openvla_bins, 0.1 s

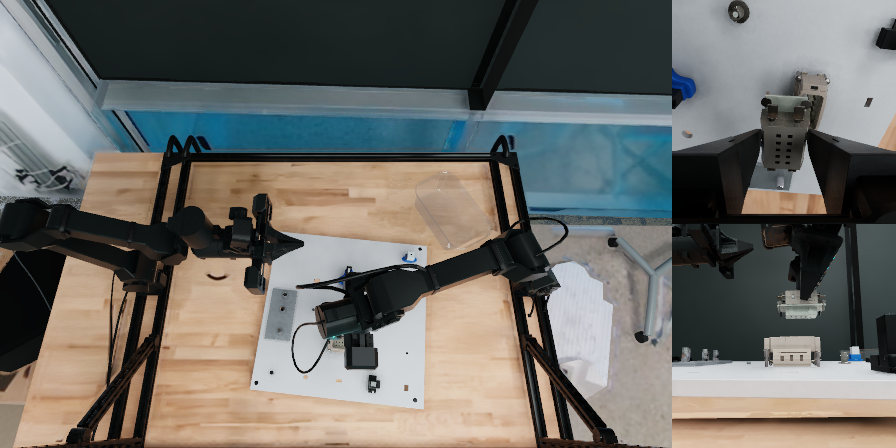R 34 217 899, -21 40 89, 0 91 -41, 34. Camera 1033, 0 -42 -91

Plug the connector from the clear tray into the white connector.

126 132 128 128 128 129 0
